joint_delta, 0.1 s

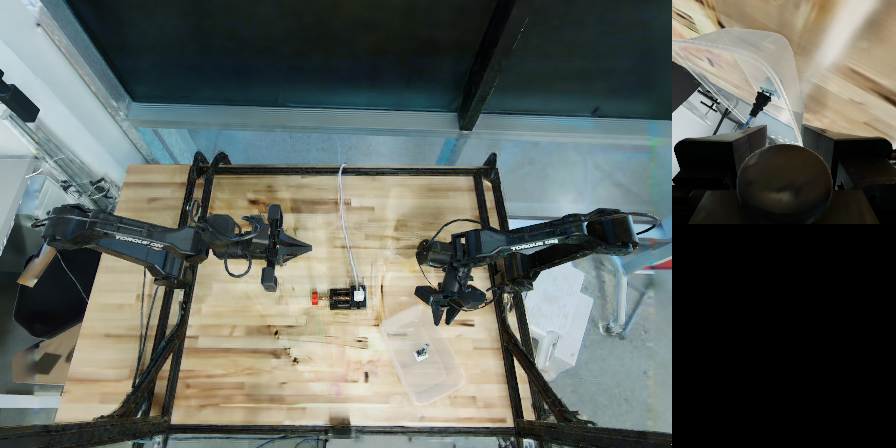R joints -3 72 30 -35 -49 -108, 209 121 85, 19 75 -63, -88 -16 -46, 34. Camera 474 306 1045, 1 -42 -91, -100 -2 0

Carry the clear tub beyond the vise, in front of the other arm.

R485551534448495382501
